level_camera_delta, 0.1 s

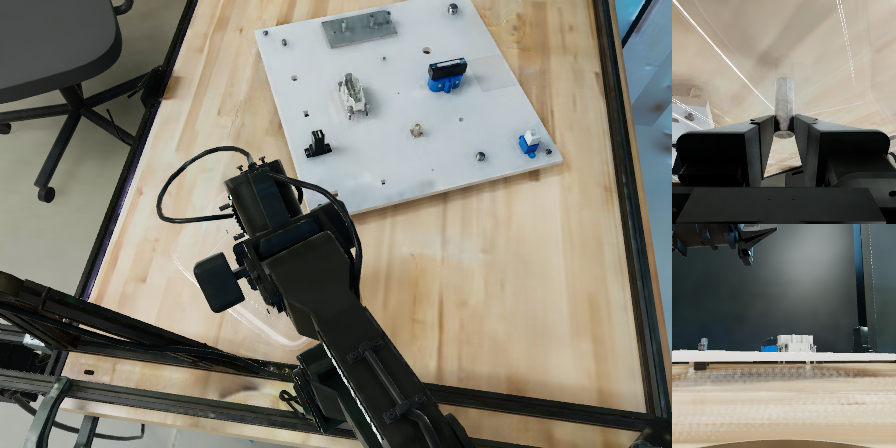R -87 631 304, -27 82 51, -88 0 -47, 16. Camera 692, 0 88 47, 100 0 0

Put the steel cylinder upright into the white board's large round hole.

R501464501500501501484
